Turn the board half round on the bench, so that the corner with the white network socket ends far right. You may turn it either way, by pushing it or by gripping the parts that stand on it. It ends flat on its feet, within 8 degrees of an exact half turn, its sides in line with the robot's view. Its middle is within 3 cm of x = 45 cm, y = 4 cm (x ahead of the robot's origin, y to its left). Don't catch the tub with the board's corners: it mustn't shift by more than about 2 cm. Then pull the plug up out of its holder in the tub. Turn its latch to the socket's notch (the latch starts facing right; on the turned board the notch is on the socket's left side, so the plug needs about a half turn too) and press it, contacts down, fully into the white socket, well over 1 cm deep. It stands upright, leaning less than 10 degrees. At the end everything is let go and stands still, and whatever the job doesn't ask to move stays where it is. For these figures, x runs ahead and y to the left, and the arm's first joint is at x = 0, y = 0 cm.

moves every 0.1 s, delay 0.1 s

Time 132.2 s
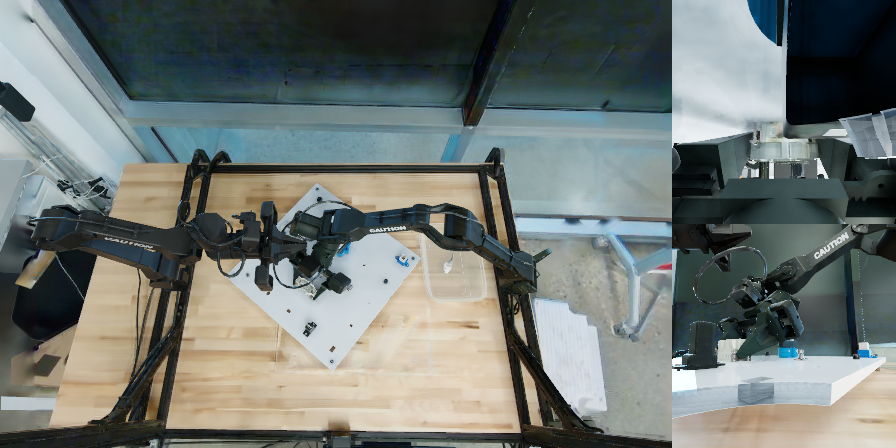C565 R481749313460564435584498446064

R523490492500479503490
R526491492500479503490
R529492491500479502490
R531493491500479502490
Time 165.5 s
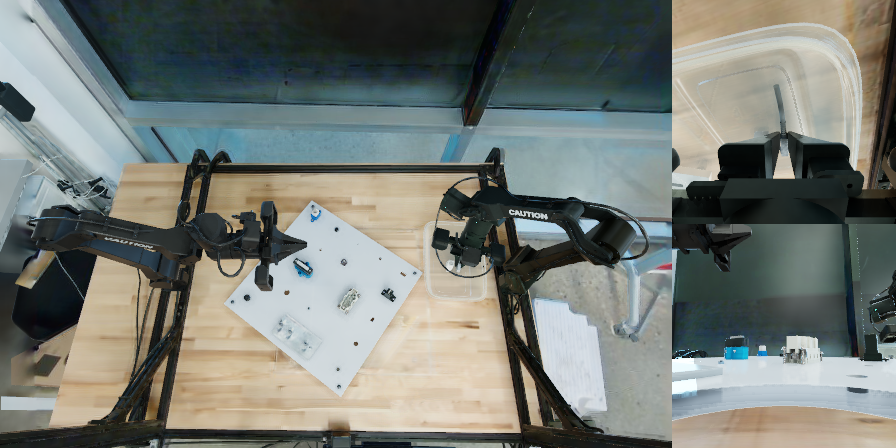C565 R587755334490592463596500473008

R498491505
R498489506
R498486506
R499484507500498500493
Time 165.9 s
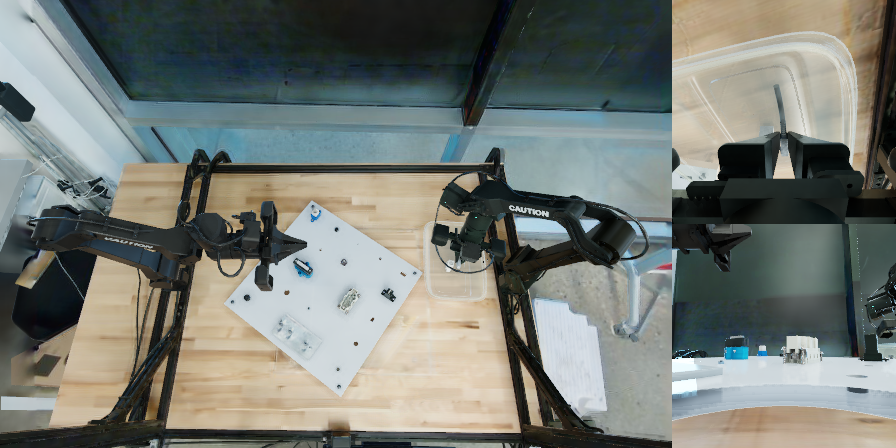C565 R586752336490592462596499473008

R499490505
R500497502
R501500500
hold
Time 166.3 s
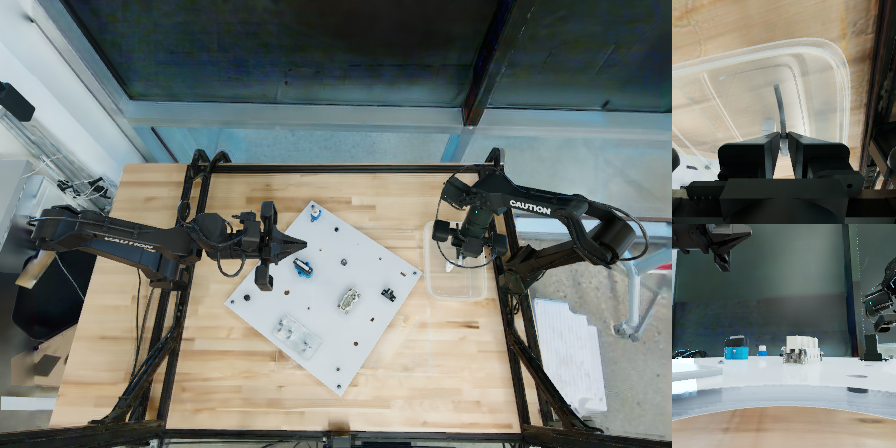C565 R586748338491592462597499476008

hold
hold
R496490502
R492480504
R484474505501501501493
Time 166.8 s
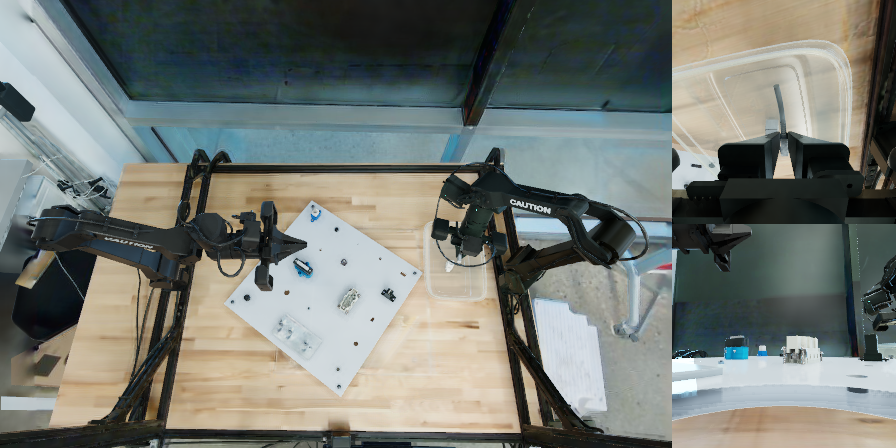C565 R585746338491592462597500476008

R478473503501503501493
R471478500500504500493
R467484499500504500493
R475490499500503500493
